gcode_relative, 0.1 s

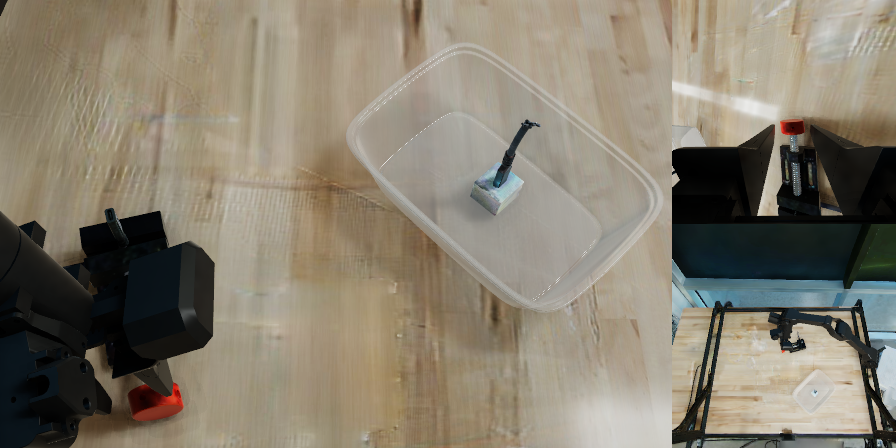R 489 -90 52, 19 38 -91, 17 -92 -35, 42. Camera 637 38 556, -47 1 -88, -1 100 1

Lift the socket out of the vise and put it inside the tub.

G91 G1 X1.3 Y-0.8 Z-1.5 A-0.1 B-0.2 C0.0 S41.7
